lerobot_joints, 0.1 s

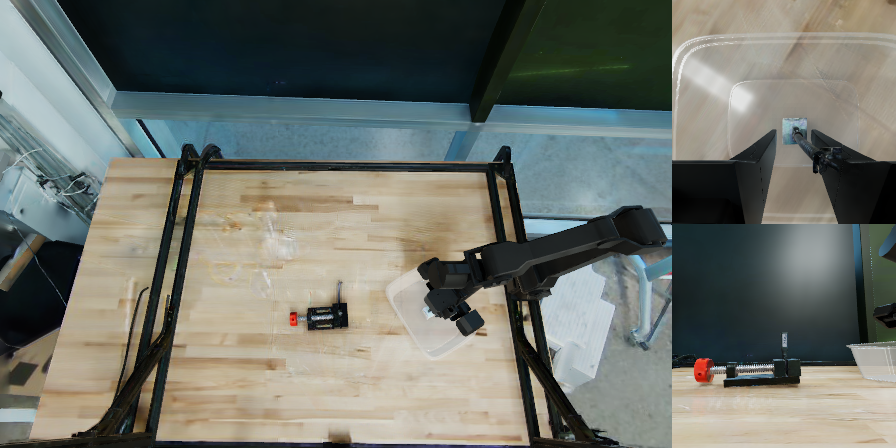R joints 9 68 34 -35 -9 -21, 235 61 51, 32 20 -93, 52 -85 0, 32. Camera 475 302 1038, 0 -42 -91, -100 -2 0
{"j1.pos": 8.7, "j2.pos": 68.0, "j3.pos": 33.6, "j4.pos": -34.8, "j5.pos": -8.5, "j6.pos": -21.1, "grip.pos": 37}

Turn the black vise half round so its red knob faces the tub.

{"j1.pos": 8.8, "j2.pos": 67.2, "j3.pos": 34.6, "j4.pos": -36.0, "j5.pos": -8.5, "j6.pos": -21.1, "grip.pos": 51}
